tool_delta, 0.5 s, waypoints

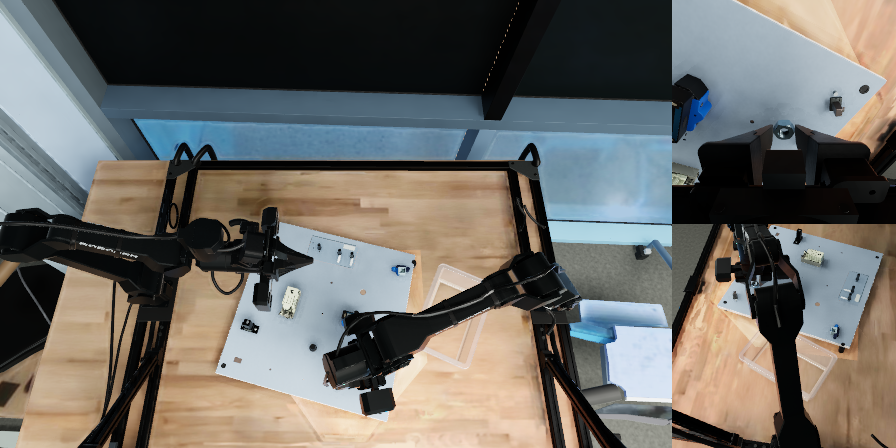R 42 970 135, -20 98 -3, 20 1 -98, 21. Camera 1046, -1 90 43, 100 1 0

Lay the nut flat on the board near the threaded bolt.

R479510520499500495486
